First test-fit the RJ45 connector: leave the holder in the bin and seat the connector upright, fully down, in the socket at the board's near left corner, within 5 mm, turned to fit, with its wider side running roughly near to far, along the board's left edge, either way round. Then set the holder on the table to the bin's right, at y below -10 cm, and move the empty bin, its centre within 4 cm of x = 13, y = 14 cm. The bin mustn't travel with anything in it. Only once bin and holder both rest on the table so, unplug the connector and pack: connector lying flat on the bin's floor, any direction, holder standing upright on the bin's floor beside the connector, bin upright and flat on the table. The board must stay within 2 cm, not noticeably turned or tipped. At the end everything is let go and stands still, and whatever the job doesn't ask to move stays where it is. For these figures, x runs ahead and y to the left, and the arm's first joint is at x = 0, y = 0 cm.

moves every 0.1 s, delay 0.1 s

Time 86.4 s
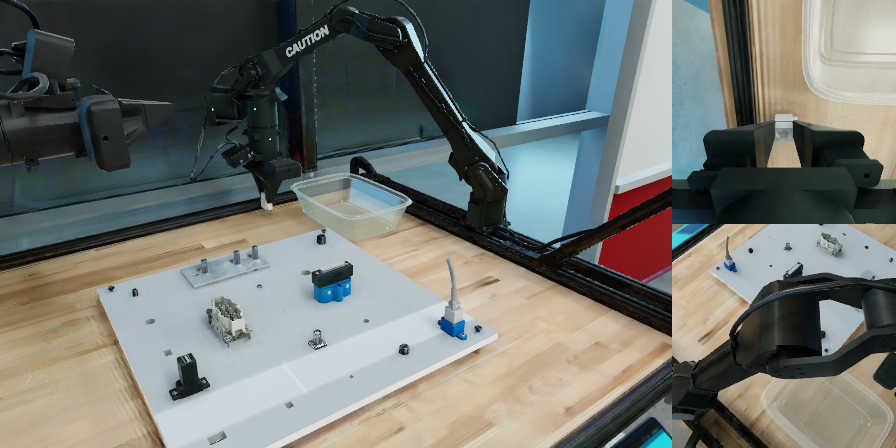C524 R467595492501600501556501417018

R500505500
R500506500
R500507500
R501506500
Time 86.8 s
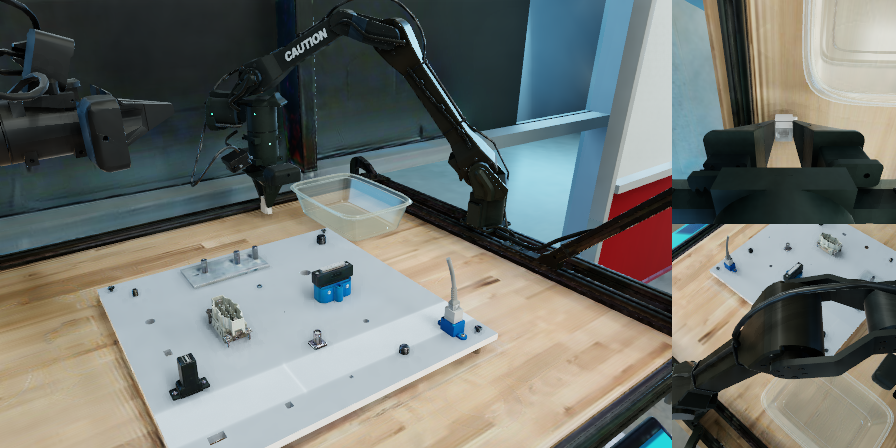C524 R467597492501600501556501417018

R501503500500500500516
R501502500500500500516
R500501500500500500514
hold
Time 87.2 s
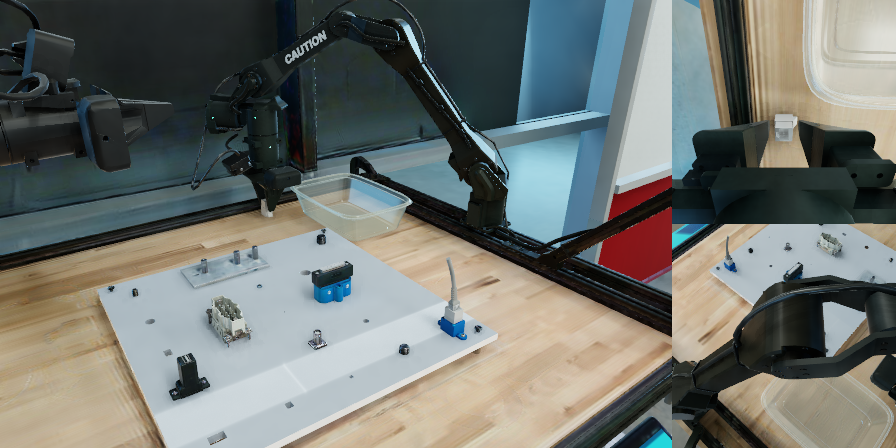C524 R467598492501600501556501417032

hold
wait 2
R500491500
R500483500
R501469500
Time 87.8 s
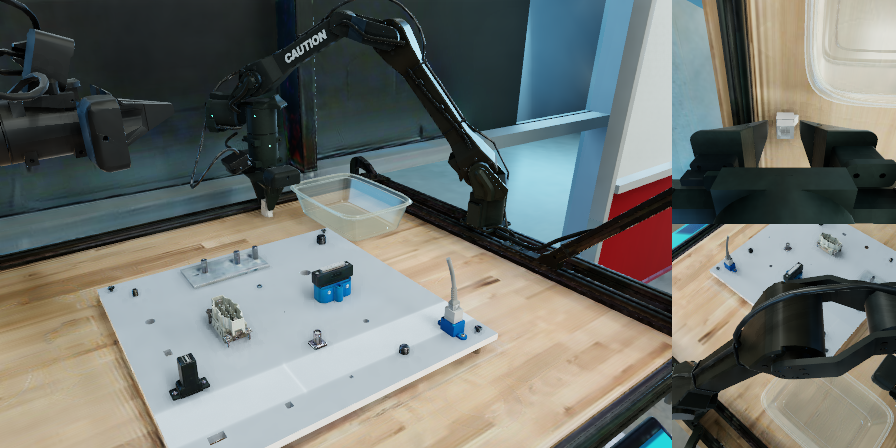C524 R466595492500600502556501417033

R503461501
R514466507494500496500
R524477513490500493500
R521487512491500494500
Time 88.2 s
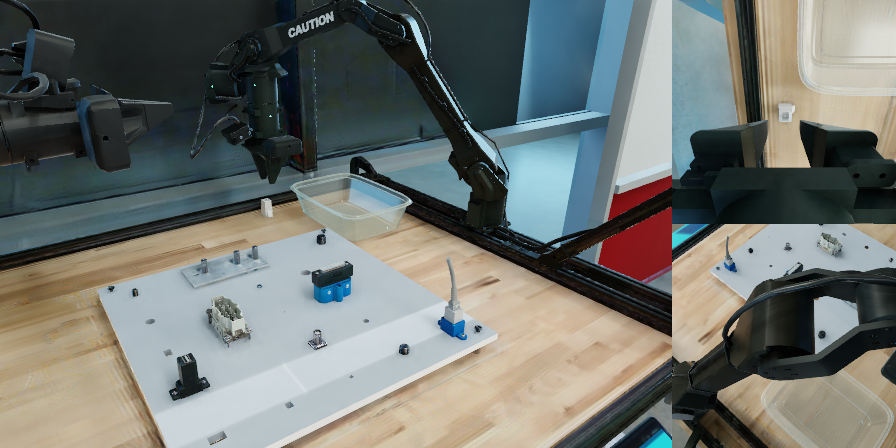C524 R471582495505600495555493417033

R523495513490500493500
R526500515489500492500
R525500514490500493500
R521501511492500495500
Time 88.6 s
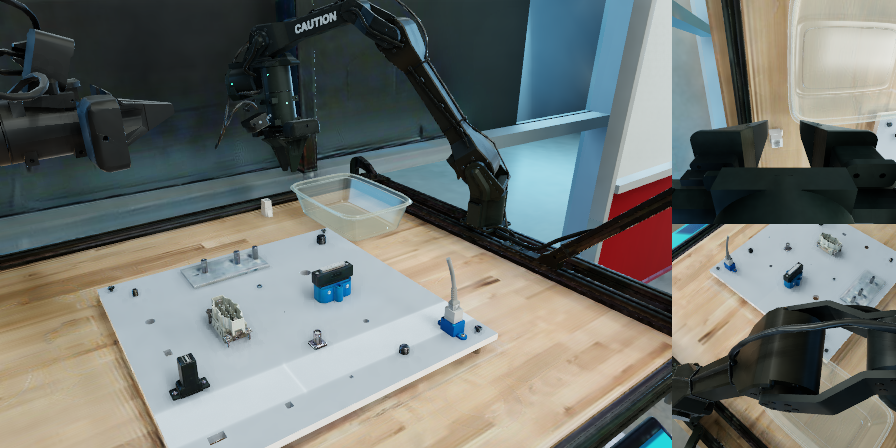C524 R481581500515597481554476419033

R517501510494500496500
R515502510495500496500
R513501507495500497500
R510501506496500497500
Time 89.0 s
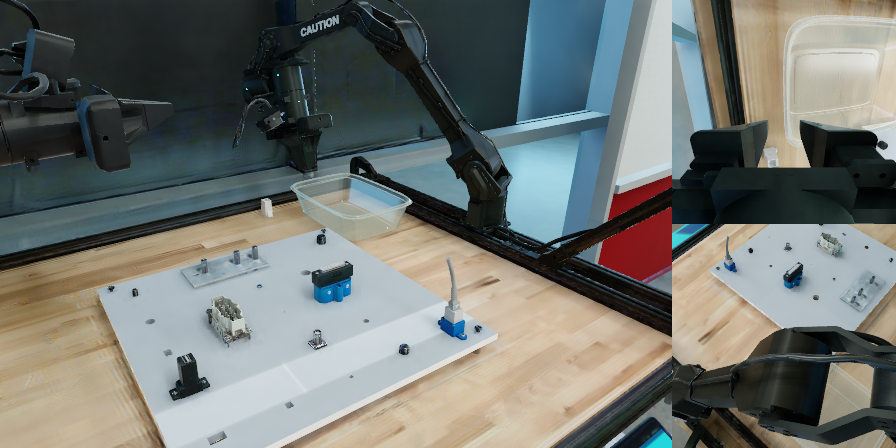C524 R487581504518595475552469421033

R506501503499500499500
R502500501
hold
hold
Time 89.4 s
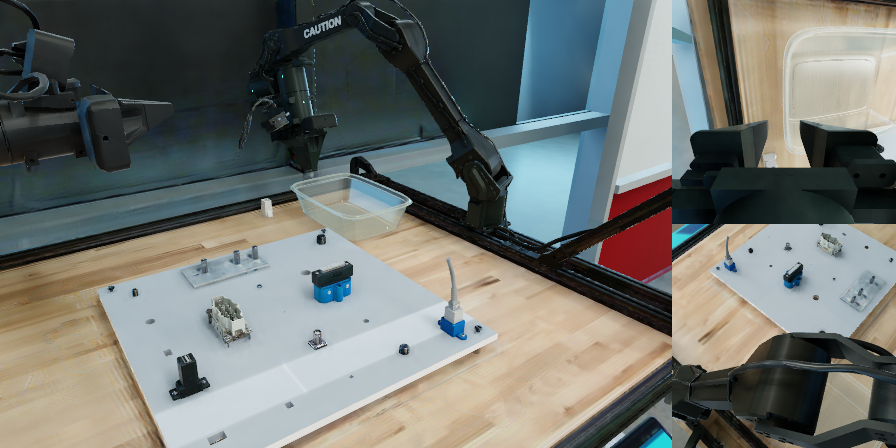C524 R488582505519595474552468421033

hold
R505505500
R509510500498499499500
R509514499498499499496
R507513499
R505512498499500499500
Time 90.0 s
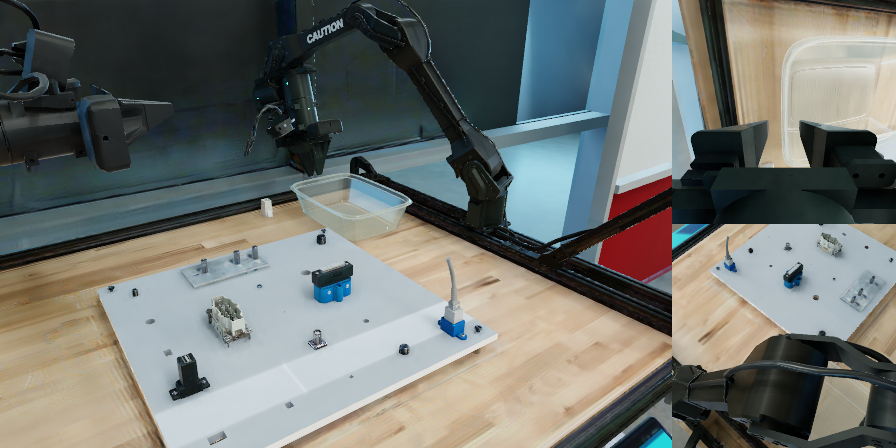C524 R491586504520594472552465422030

R504509499
R503505499
R502505499500500500494
R501505499500500500494
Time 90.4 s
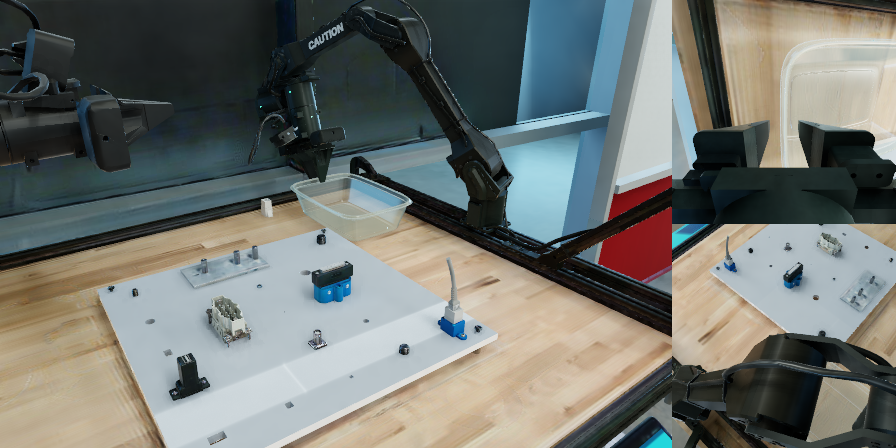C524 R493589504521594472552465422028

R501505499
R501506499
R502505498
R501503499500500500476
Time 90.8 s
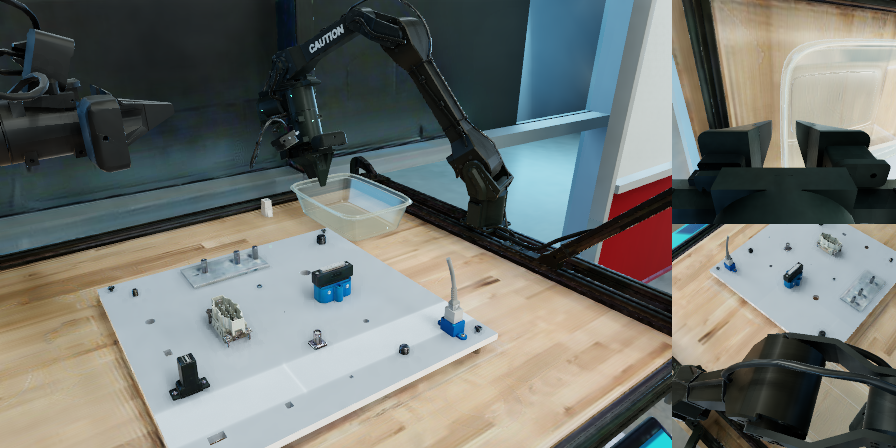C524 R493591503521594472552465422024

R501501499500500500476
R500500500500500500487
R500500500500500500495
R500500500500500500495
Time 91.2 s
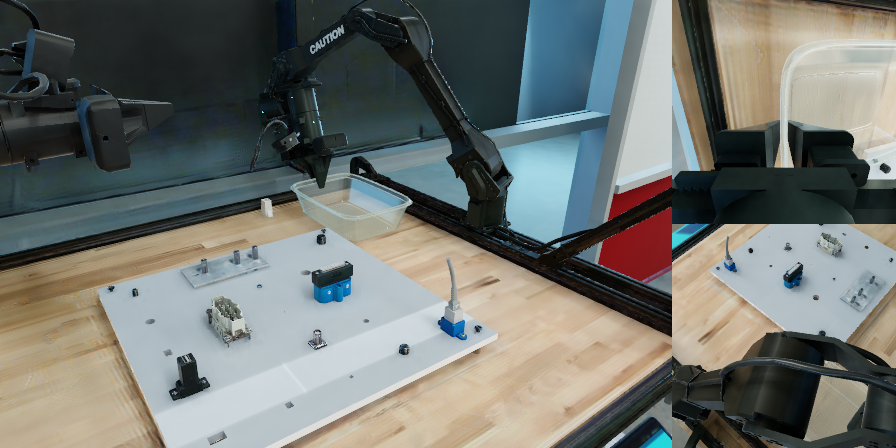C524 R494591503521594471552465422006

R500501500500500500495
R503494497
R506487494
R514487484
R520491475
R517496478
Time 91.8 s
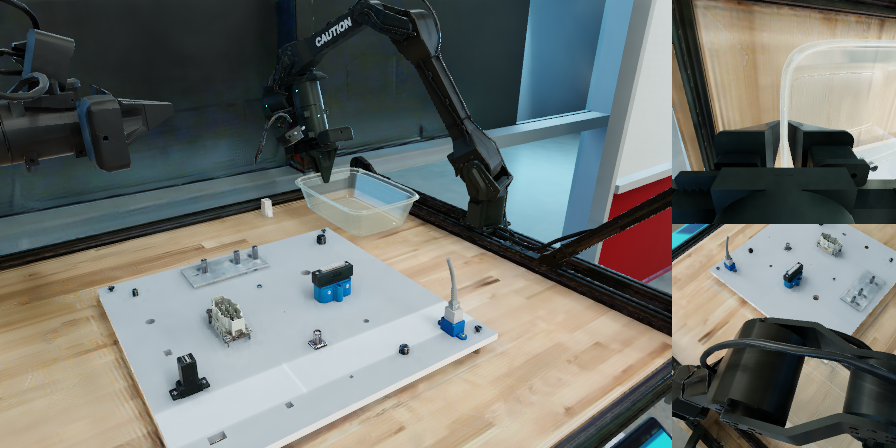C524 R498587498521594472552465422006

R516499478499500500495
R518500474
R521501470
R521501469
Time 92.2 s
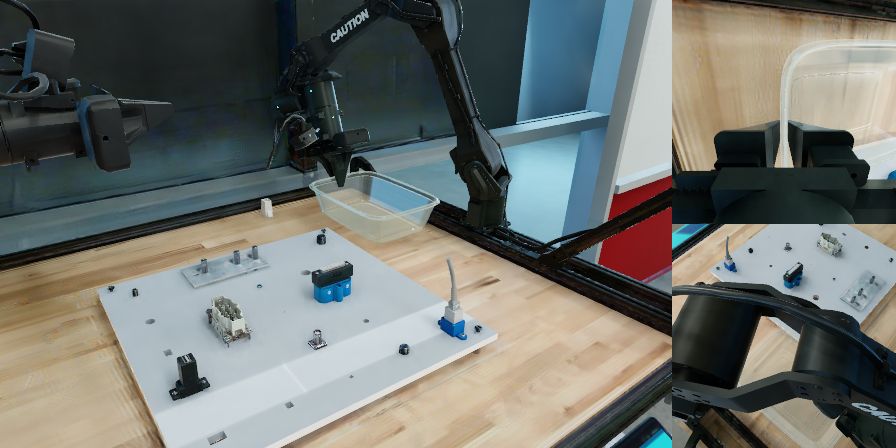C524 R505586488521593471552465422006

R522501469
R521501470
R521501471
R521501470499500501495
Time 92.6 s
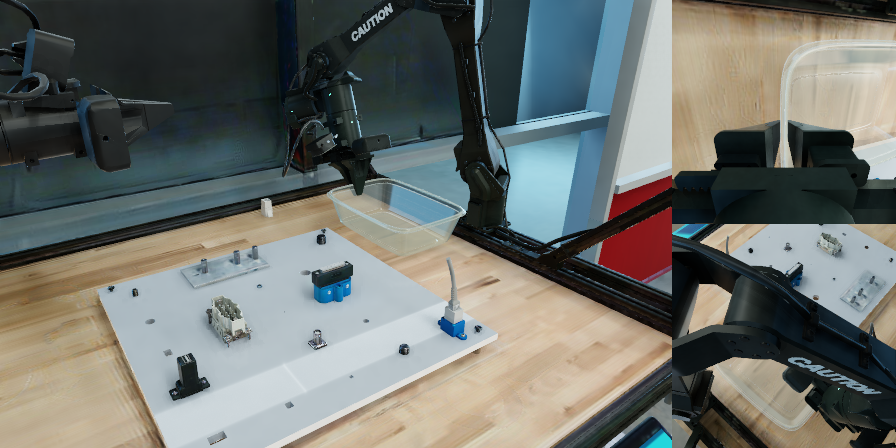C524 R514586476521594472552465422006

R521501470
R521501470
R522501470
R522501470
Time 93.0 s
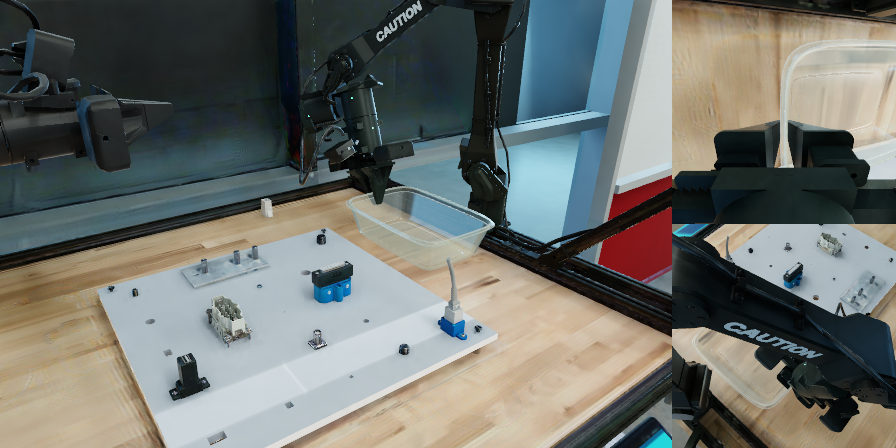C524 R523586464520594472553465423006

R522501470
R521502470499500499495
R521502470
R521501470
